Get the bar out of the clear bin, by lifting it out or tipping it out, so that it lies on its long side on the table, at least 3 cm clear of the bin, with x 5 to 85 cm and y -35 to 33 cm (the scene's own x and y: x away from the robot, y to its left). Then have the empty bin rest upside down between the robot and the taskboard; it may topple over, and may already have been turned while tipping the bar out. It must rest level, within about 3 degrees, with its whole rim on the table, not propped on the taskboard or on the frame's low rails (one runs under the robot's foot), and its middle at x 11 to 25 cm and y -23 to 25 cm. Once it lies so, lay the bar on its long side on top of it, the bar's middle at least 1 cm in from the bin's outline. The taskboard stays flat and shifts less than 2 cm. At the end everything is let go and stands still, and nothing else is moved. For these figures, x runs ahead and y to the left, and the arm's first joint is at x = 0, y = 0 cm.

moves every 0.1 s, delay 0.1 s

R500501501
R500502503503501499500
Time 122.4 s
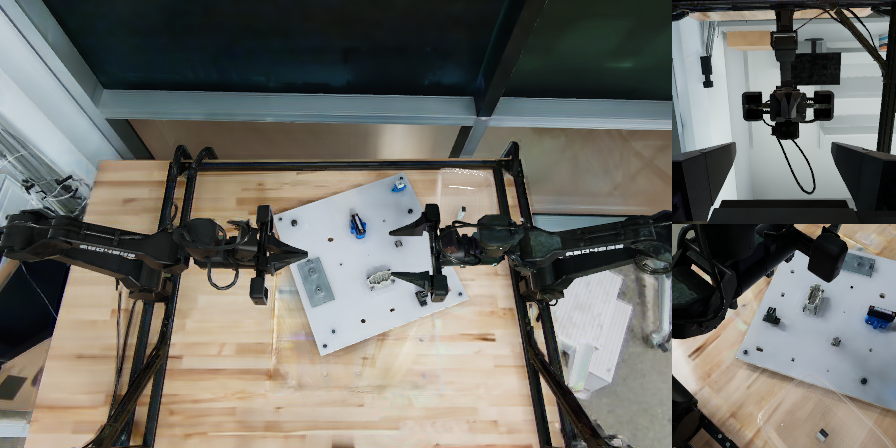C565 R526699323400508500500497400080

R499506506506502496500
R499509510509503494500
R500513513511504493500
R500516517513504491500
R501519520515504489500
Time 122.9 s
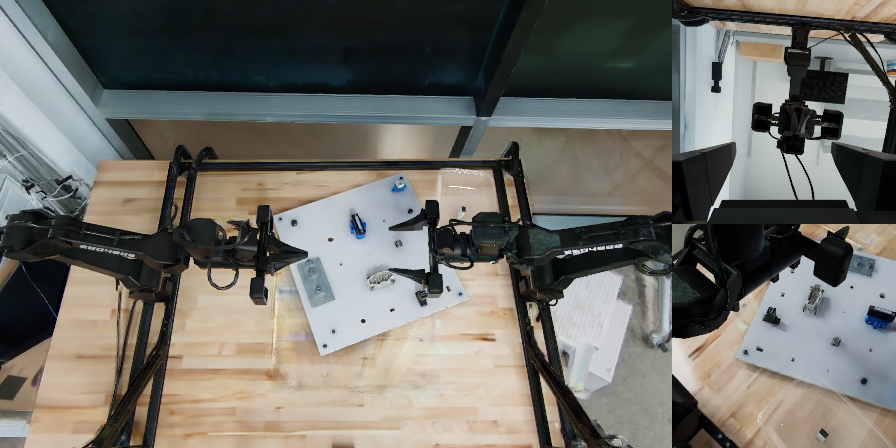C565 R526703328401516506496511401080

R502521522517504487500
R504522524519504485500
R507524526520504483500
R510525527521502481500
R513526528521501480500
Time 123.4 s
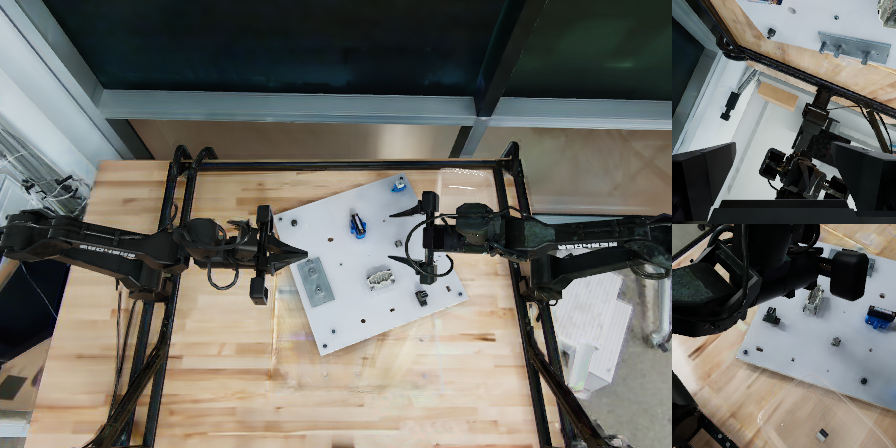C565 R529714340409536520497543410080

R516527528521500478500
R518527528520499476500
R522526527519498475500
R524525526518495474500
R527524524517494473500
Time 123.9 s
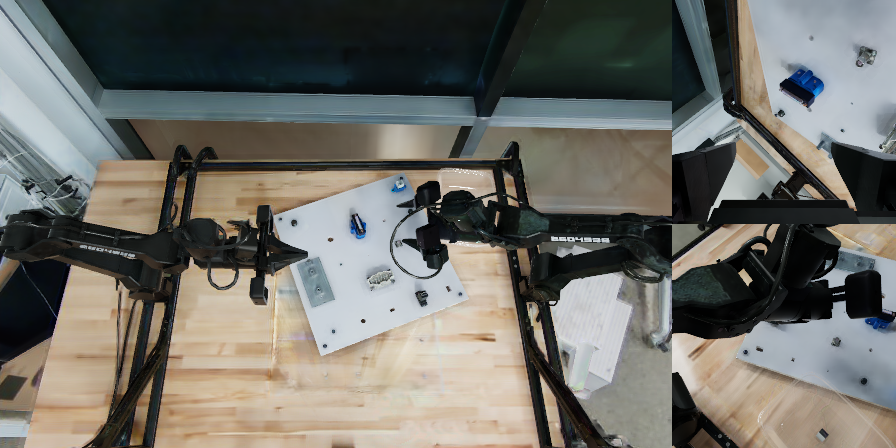C565 R538728354428560534523567430080

R529523523515493472500
R531521521513492472500
R533519519511490472500
R533517516508489472500
R534515513506489473500
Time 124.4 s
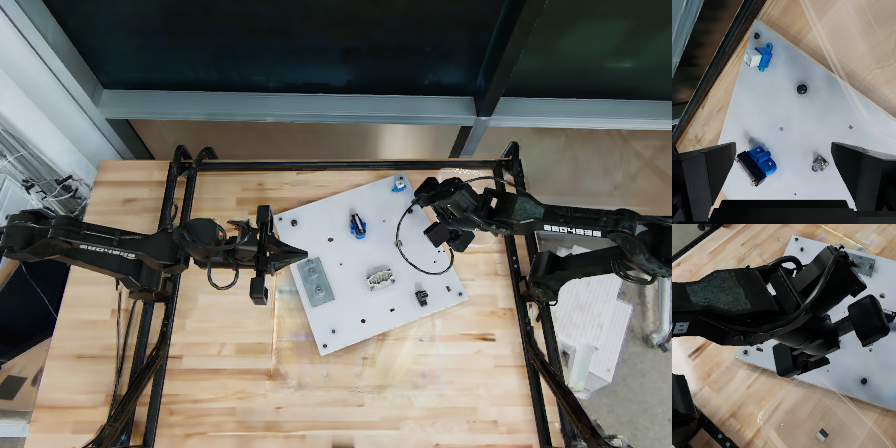C565 R553738364456579541564561452080

R533513511505489474500
R532511508503488476500
R531509507501488477500
R529508505499488479500
R527505503499489481500
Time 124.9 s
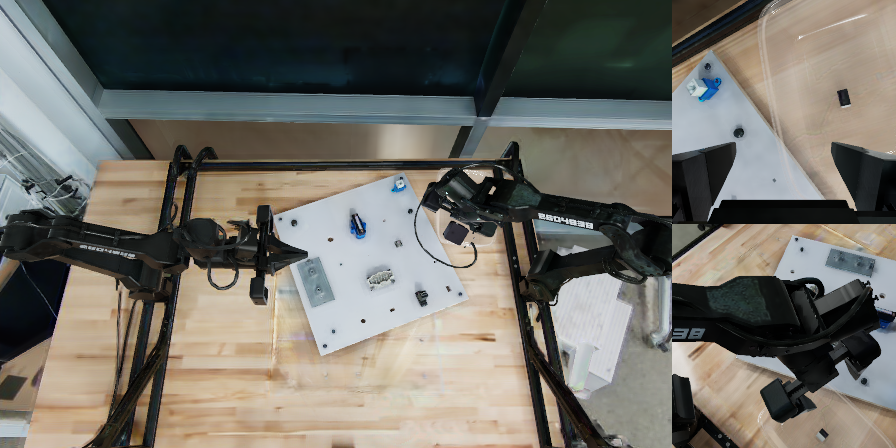C565 R570744369484590540591529471080

R524504502498490484500
R520503501498491486500
R517502501497492488500
R514501500498494490500
R510501500498496493500
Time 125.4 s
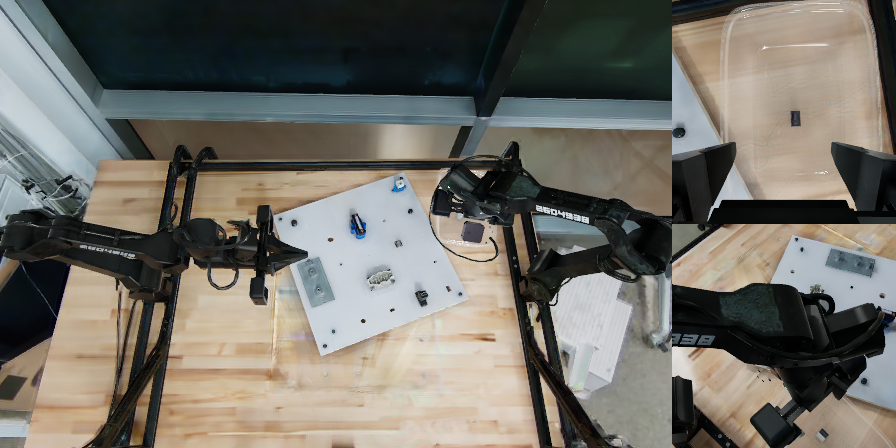C565 R580746369501594535599504486080

R505500500499497496500
hold
hold
hold
hold
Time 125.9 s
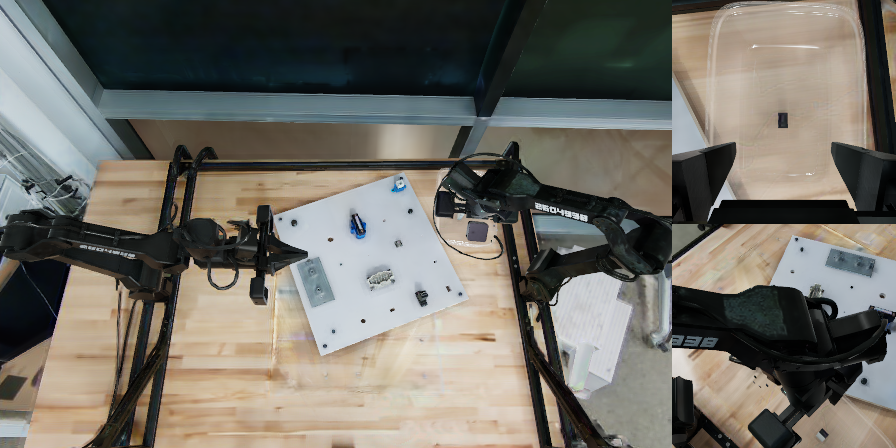C565 R582746369504594533599499489080

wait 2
R500512505500500500474
R500523511501500501474
R501528512501500501465
R501525510500500500479
R501520507500500500480
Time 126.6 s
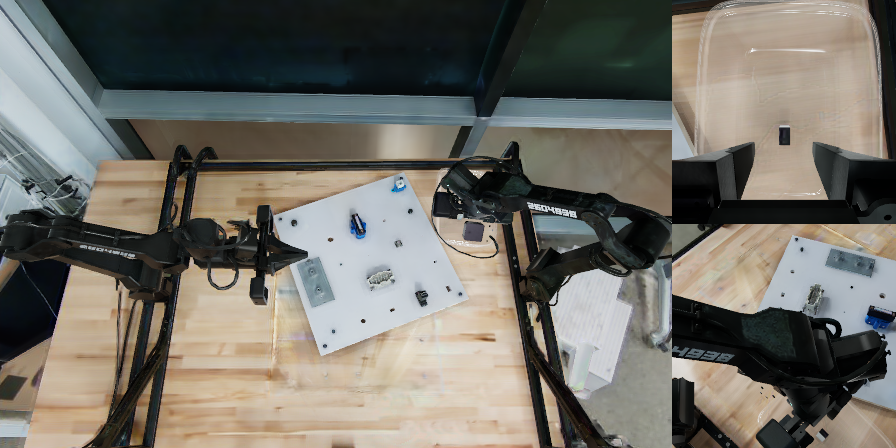C565 R582754373503594534599501489044

R501516506500500500490
R501509503500499500466
R500504501500499500470
R501501499500500499483
R500500500500500500491
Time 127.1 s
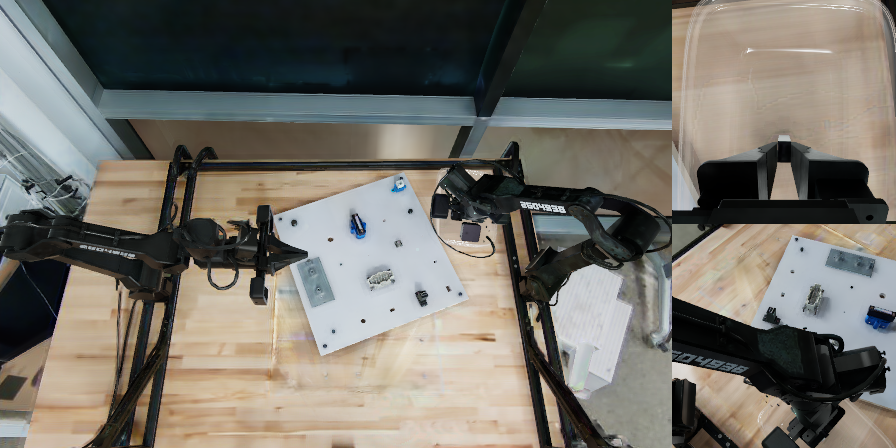C565 R582759375503594535599501489010

R500501500499500500491
R501501500499500500491
R500490499
R500481499
R500468500
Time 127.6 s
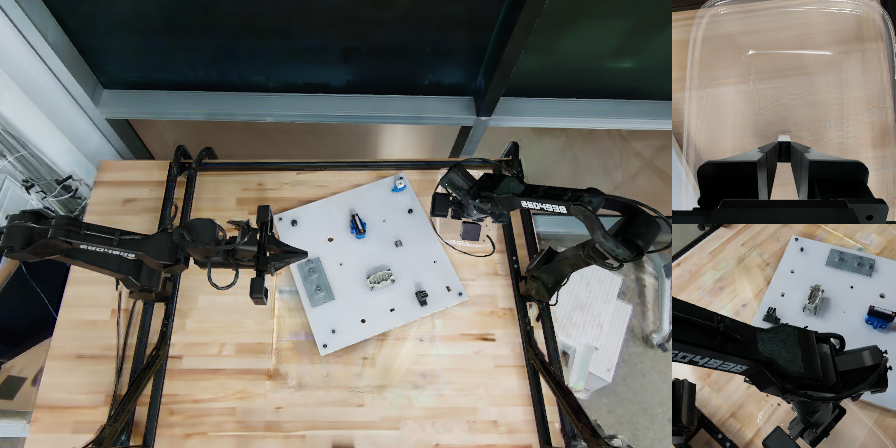C565 R582757375503594534599501489010

R501461499
R500456501
R501457500
R501457500
R500458499
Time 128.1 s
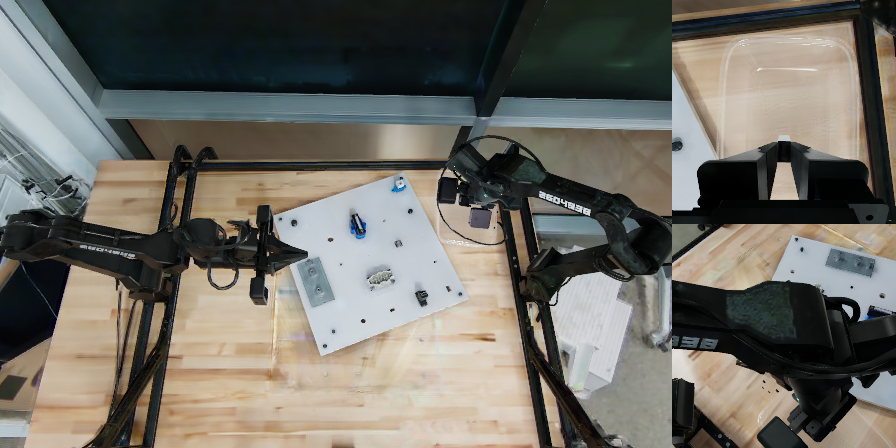C565 R583738375503594534599501489010

R500457500
R501457499
R501474500
R500492500
hold
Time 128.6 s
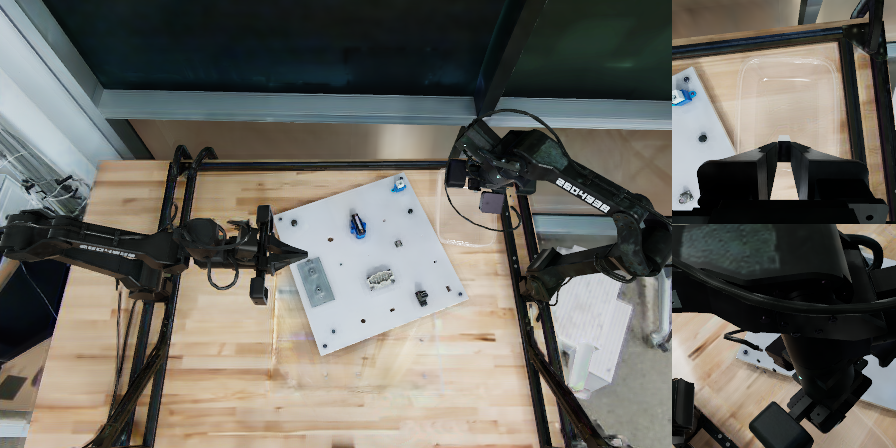C565 R583721375503594534599501489010

hold
hold
R496501498499500501491
R481505493496498504491
R461509484491495507491
R444514473486492510491
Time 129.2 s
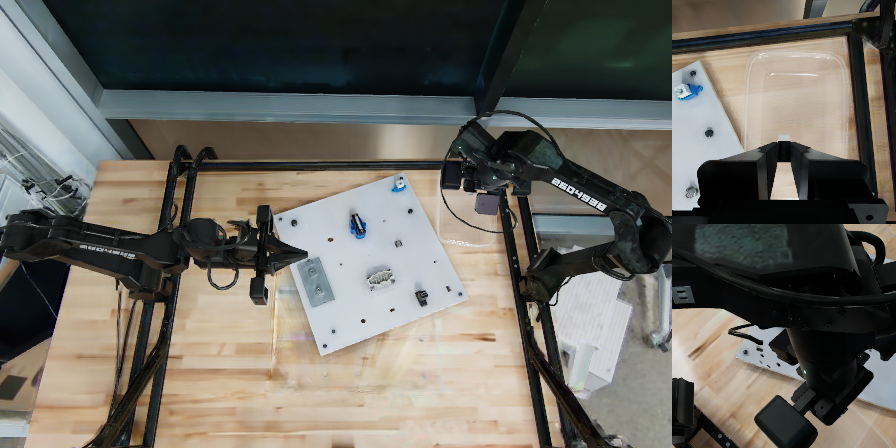C565 R578722373500595531600503491010

R432517459482491511491
R426519443478490511491
R426521427474490508491
R431522411470489505491
R441521400469489501491
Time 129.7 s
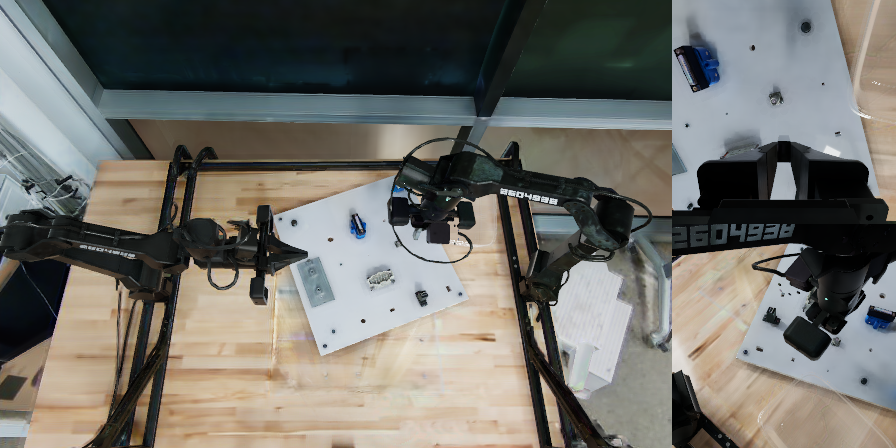C565 R544732346483598493598517503010

R455520394469489497491
R471518393471490493491
R484515398474491490491
R495514408478491488491
R502511424483492489491
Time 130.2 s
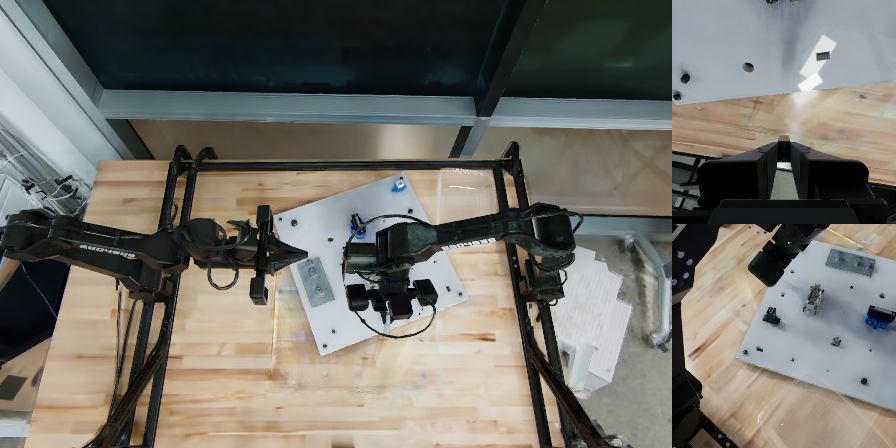C565 R528742294498584445599510512010

R506507444488494491491
R505504467493497494491
R502501487497499497491
R499500498
hold
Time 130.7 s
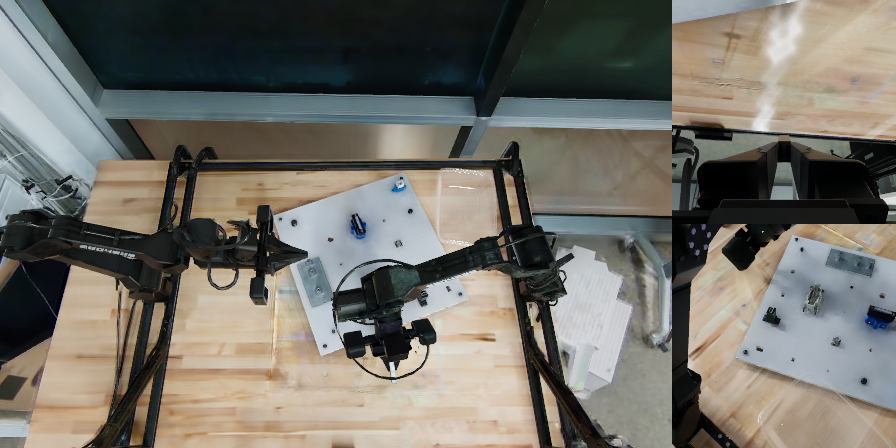C565 R530745274512574434598500517010

hold
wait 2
R500508499500500501507
R500518498
R500523498
R501523498
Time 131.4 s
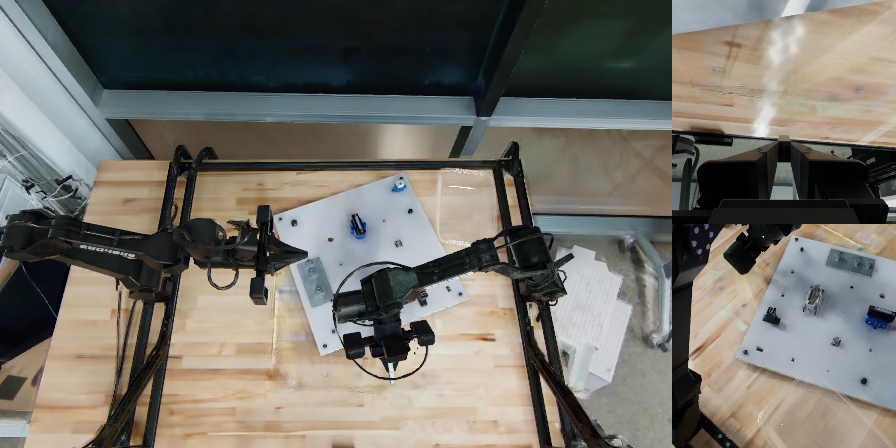C565 R530749274511574434598501518010

R500523499
R500521499
R500514499
R501511499
R501510499
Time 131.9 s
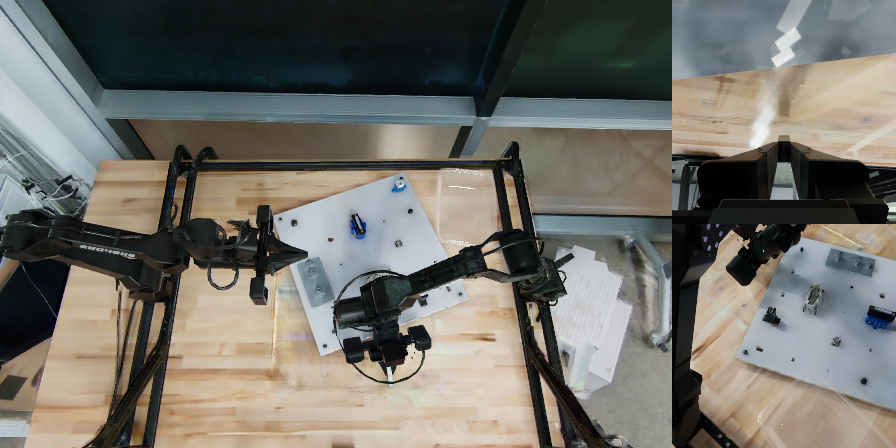C565 R530759273511574434598501517010

R501509499
R500507500
R500507501
R500506502
R501505501
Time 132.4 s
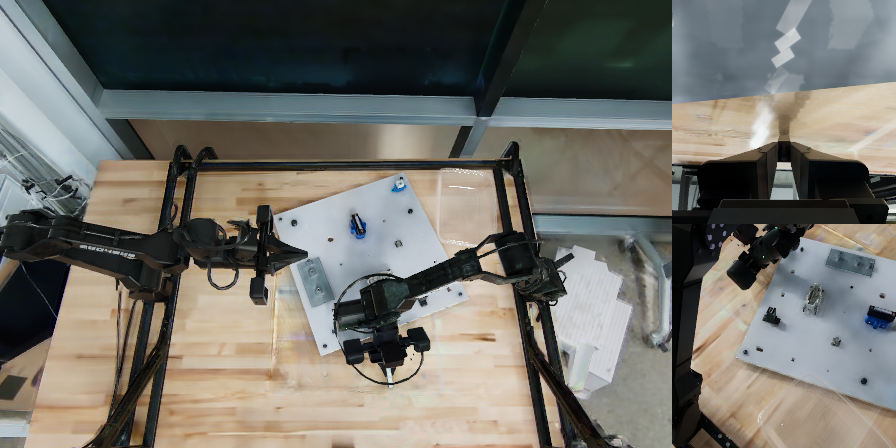C565 R530762273511574433598501517010

R500506502
R500507503
R500507503
R501505501
R501504501
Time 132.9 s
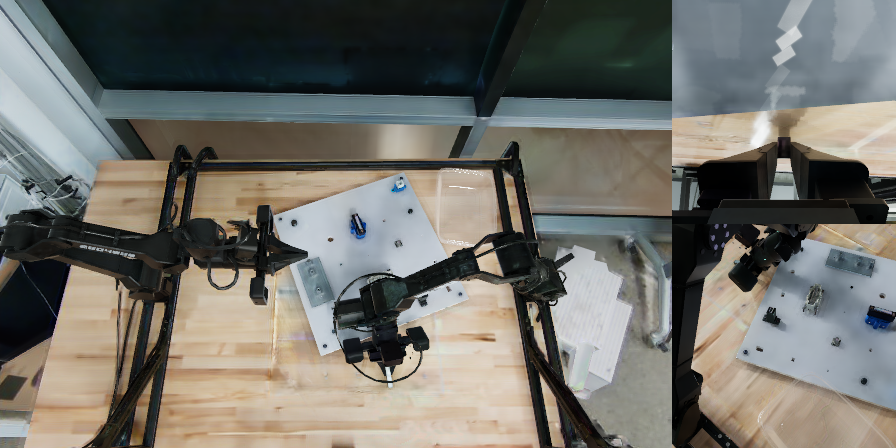C565 R530764274511573433599501517010

hold
hold
R501502501
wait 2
R501501500500500499522
R501500500500500499522
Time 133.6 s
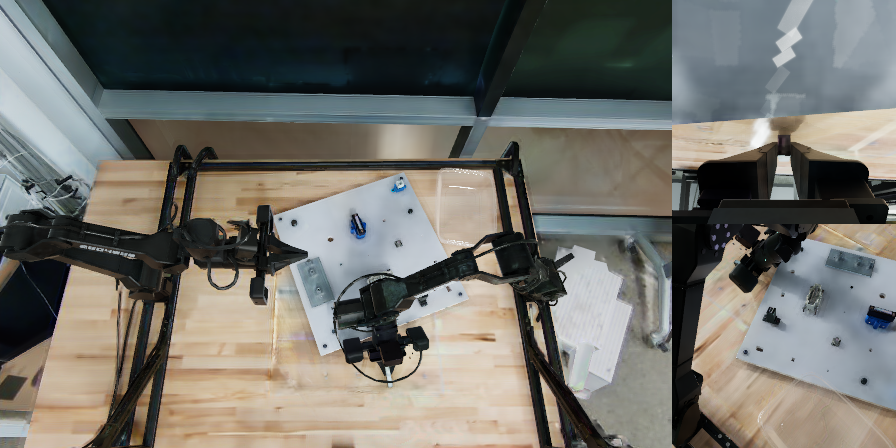C565 R530765274511574433599501517013

R499500501500500500515
R498498499
R499498500
hold
hold
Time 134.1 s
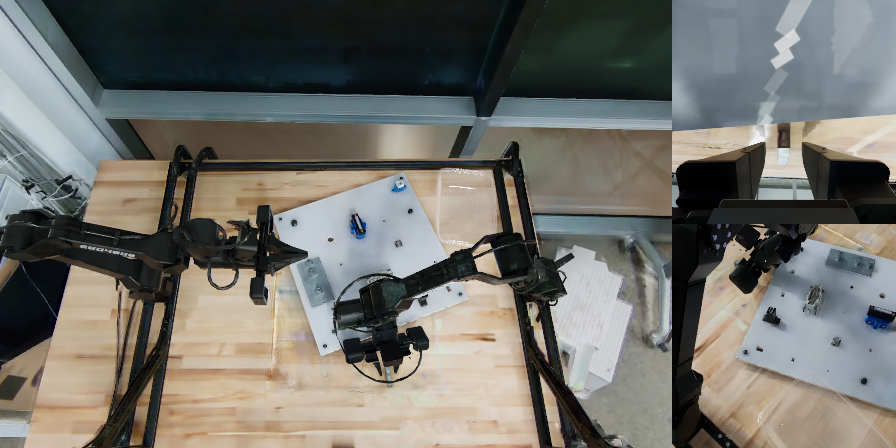C565 R530765274511574434598501517030

R500484502
R500468505
R500459505500500500505
R500459503500500500505
R500459502
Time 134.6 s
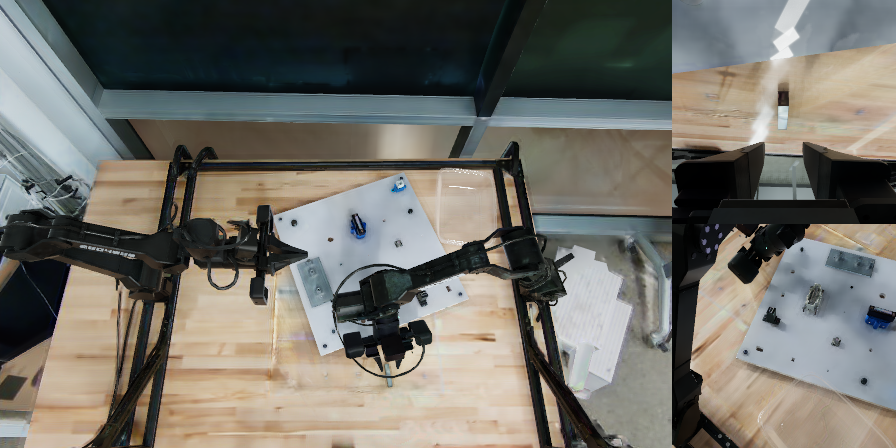C565 R530753276512574434598500517033

R501459502
R500459502
R500460501
R501460501
R501459501
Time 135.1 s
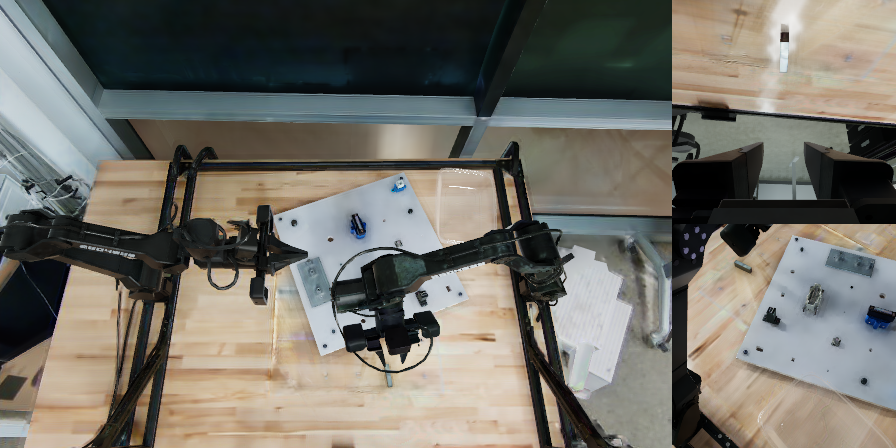C565 R530733276511574434598500518034

R501475500
R500492500
hold
hold
hold
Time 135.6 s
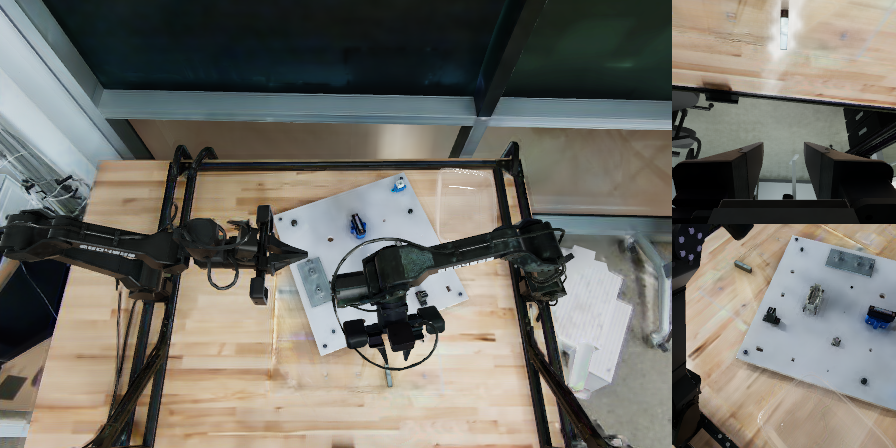C565 R530724276511574434598501518034

hold
R500501502501500500500
R501505509505501501500
R501510518509502502500
R502516527513503501500
R504518535516504501500
R506520544519505502500
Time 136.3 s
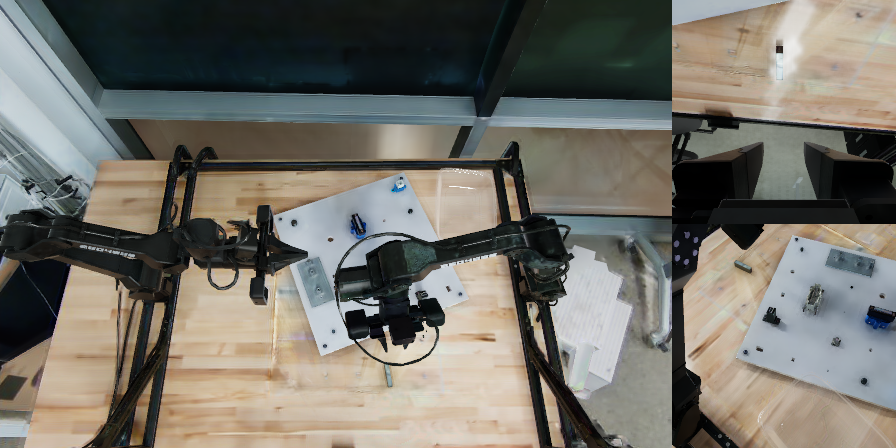C565 R530729284509583444599500515034

R509522551522506502500
R512522557525506501500
R515521561527506500500
R519518563527506500500
R523515564528506499500
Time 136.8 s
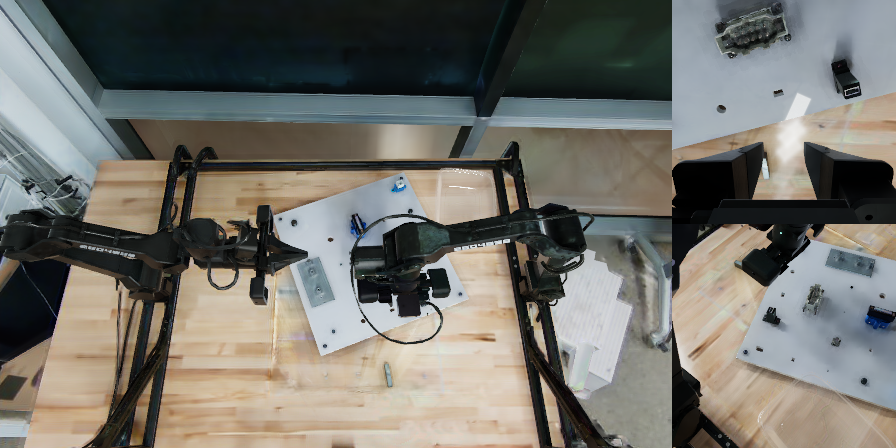C565 R536739311503598482600498506034

R526510564528506499500
R528506562528506498500
R529503558527506498500
R530500553526506497500
R530497547523505496500
